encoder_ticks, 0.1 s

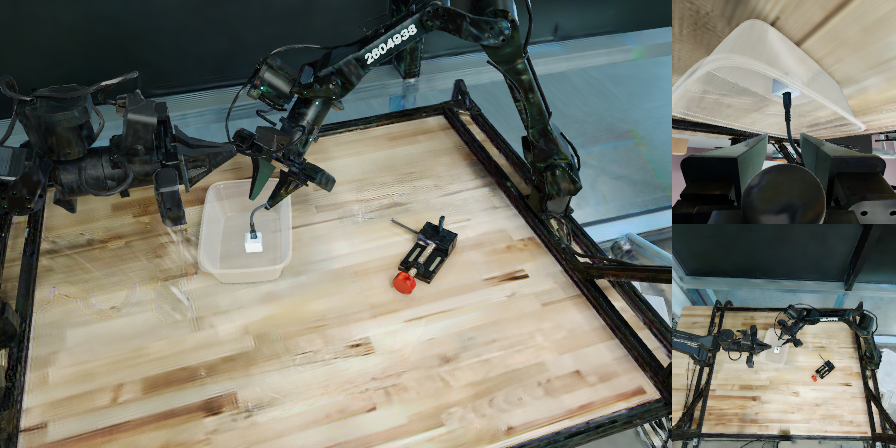R joints -25 121 83 -20 -41 -49, 492 -104 89, 64 43 -64, -58 81 -3, 32. Camera 567 582 700, -20 -68 -70, -96 29 -1
1765,3423,2994,1815,1580,1488,32

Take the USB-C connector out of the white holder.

1765,3426,2991,1821,1580,1488,32
